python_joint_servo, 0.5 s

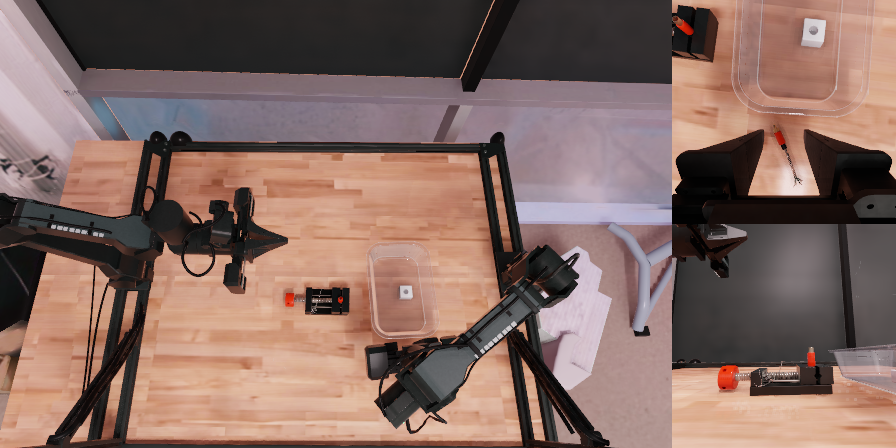R joints 39 115 90 -78 19 -55, 291 165 83, 5 -38 -92, -99 -12 -1, 39. Camera 478 299 1037, -4 -40 -92, -100 1 4
arm.servo_j([0.687, 2.006, 1.577, -1.354, 0.328, -0.962])
arm.gripper.move(0.039)

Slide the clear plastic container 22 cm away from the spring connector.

arm.servo_j([0.574, 1.916, 1.513, -1.356, 0.237, -0.708])
arm.gripper.move(0.041)
